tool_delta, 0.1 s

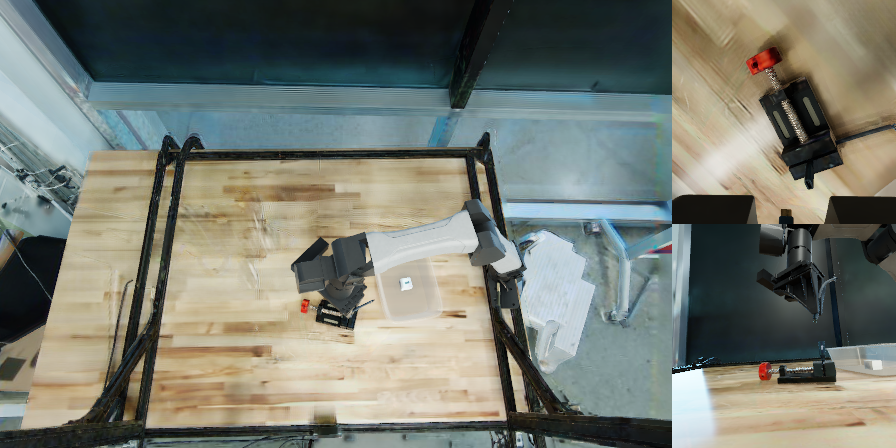R 40 933 180, -11 99 -11, 65 15 74, 8. Camera 1067, 1 92 39, 100 -1 0

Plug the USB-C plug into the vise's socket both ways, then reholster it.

R504511502491502434492
